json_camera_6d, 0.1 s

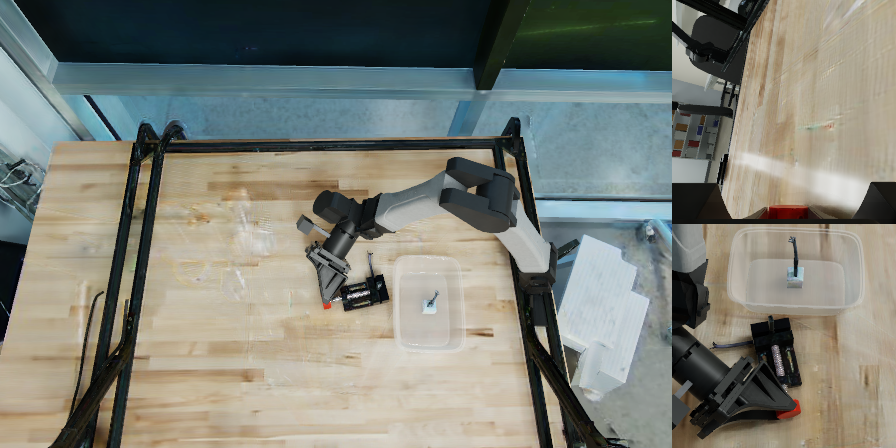R -20 160 1076, -55 83 5, -11 -14 98, 32. Camera 1076, 0 -40 -92
{"arm": {"position": [-0.020, 0.160, 1.076], "rotation": [-0.828, -0.535, -0.169, -0.113, -0.136, 0.984], "gripper": 0.032}}

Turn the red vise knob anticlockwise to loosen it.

{"arm": {"position": [-0.020, 0.161, 1.074], "rotation": [-0.836, -0.523, -0.165, -0.121, -0.118, 0.986], "gripper": 0.043}}
